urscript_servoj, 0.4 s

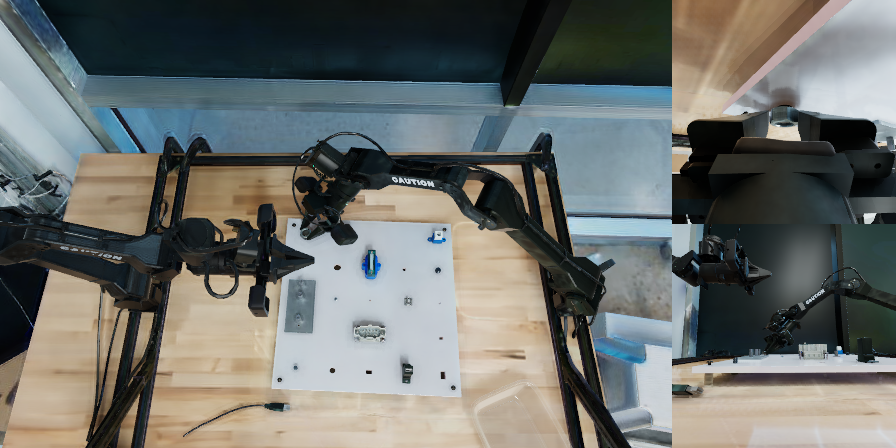R joints -27 145 118 -34 -40 -50, 562 -167 41, 60 40 -69, -54 84 2, 25. Camera 482 281 1044, 1 -42 -91, -100 0 -2
servoj([-0.4758, 2.5314, 2.0576, -0.5950, -0.6923, -0.8674])
rq_move(174)

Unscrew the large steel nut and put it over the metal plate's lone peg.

servoj([-0.4869, 2.6202, 2.2376, -0.7689, -0.7423, -0.9981])
rq_move(255)
